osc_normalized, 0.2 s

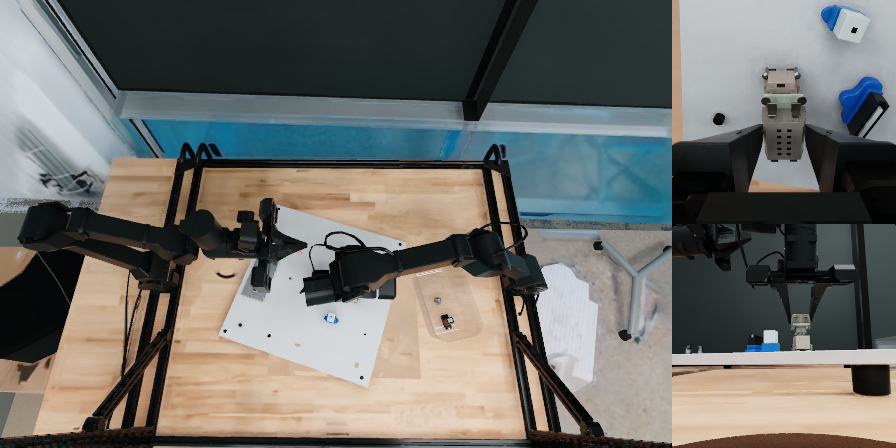R 434 38 101, 1 -26 -96, 100 0 1, 33. Camera 466 308 1027, 1 -42 -91, -100 -2 0

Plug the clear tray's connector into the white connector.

[-0.002, -0.001, -0.027, 0.000, 0.005, 0.002, 1.00]
